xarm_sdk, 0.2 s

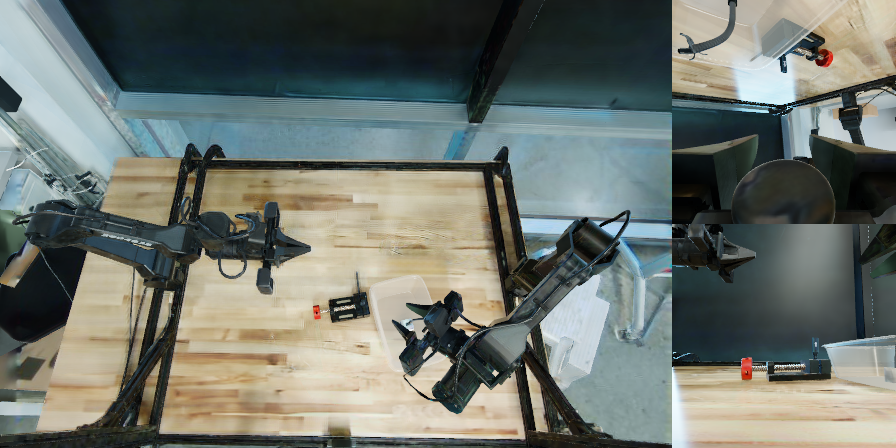R 330 120 176, 71 -55 -45, 65 76 10, 46. Camera 470 304 1034, 1 -42 -91, -100 -2 0
arm.set_servo_cartesian([329.8, 120.0, 176.5, 168.0, 62.7, 128.7])
arm.set_gripper_position(495)

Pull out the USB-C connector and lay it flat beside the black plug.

arm.set_servo_cartesian([306.7, 147.5, 143.9, 172.8, 56.1, 122.8])
arm.set_gripper_position(365)
